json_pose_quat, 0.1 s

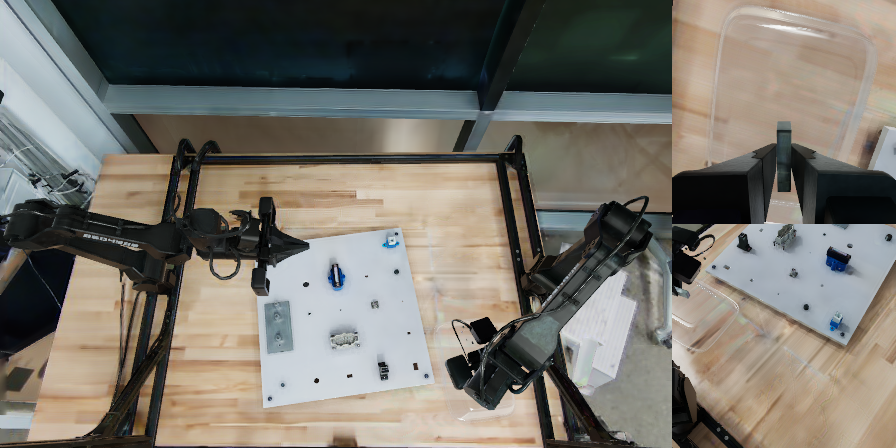R 166 198 76, 0 1 -100, 95 32 1, 10. Camera 465 308 1047, 2 -41 -91, -100 -1 -2
{"arm": {"position": [0.166, 0.198, 0.076], "rotation": [0.002, -0.583, -0.812, -0.006], "gripper": 0.010}}

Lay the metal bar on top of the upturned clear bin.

{"arm": {"position": [0.167, 0.199, 0.078], "rotation": [0.002, -0.585, -0.811, -0.007], "gripper": 0.040}}
